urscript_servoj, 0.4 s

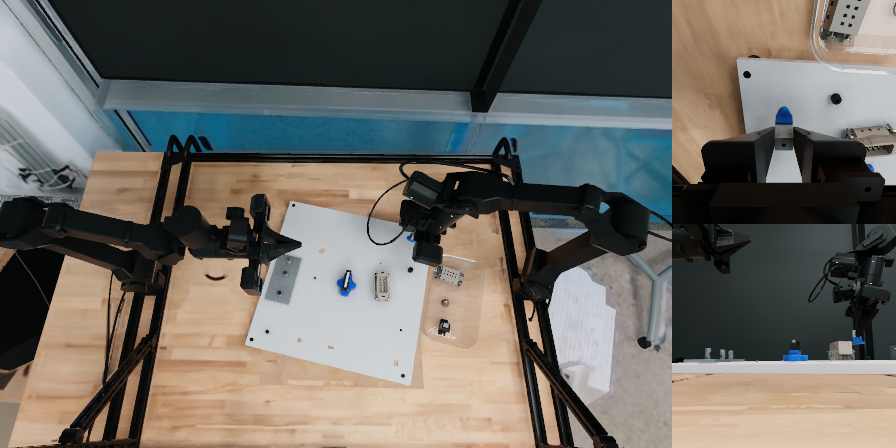R joints -21 83 56 -49 -3 -12, 275 -98 98, 26 -4 -97, 16 99 0, 16. Camera 456 307 1022, 1 -42 -91, -100 -2 0
servoj([-0.3739, 1.4419, 0.9815, -0.8558, -0.0567, -0.2084])
rq_move(203)

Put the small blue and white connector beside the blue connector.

servoj([-0.2622, 1.4777, 1.0170, -0.8484, -0.0281, -0.1028])
rq_move(255)
